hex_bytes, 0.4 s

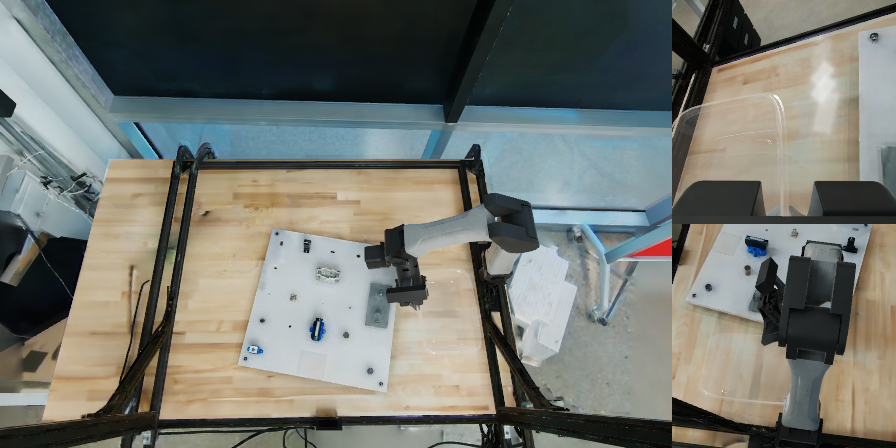R 238 1017 205, 25 62 -75, -93 36 -2, 5. Camera 1065, 2 92 40, 100 -2 0

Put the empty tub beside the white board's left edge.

8037F58008007FC7F9FFF
